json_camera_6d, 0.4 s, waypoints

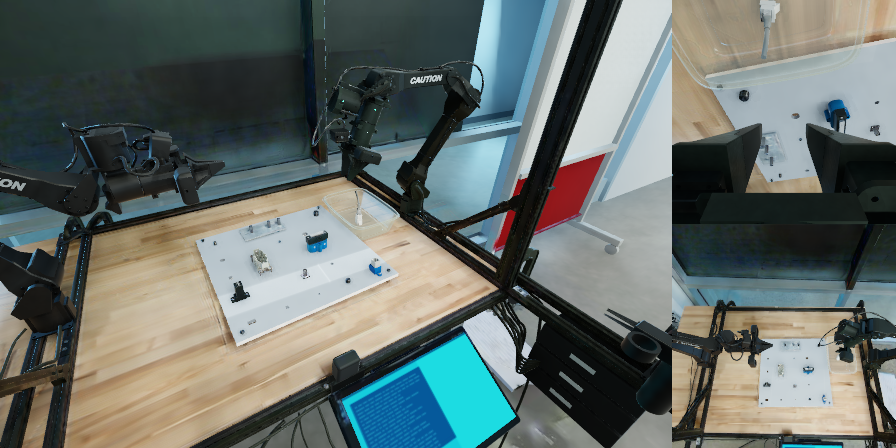R 31 -135 889, -32 88 36, 34 46 -82, 38. Camera 536, 0 -85 -53
{"arm": {"position": [0.031, -0.135, 0.889], "rotation": [0.884, 0.144, 0.444, 0.338, 0.458, -0.822], "gripper": 0.038}}

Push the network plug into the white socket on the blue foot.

{"arm": {"position": [0.068, -0.111, 0.933], "rotation": [0.950, -0.155, 0.270, 0.311, 0.496, -0.811], "gripper": 0.031}}
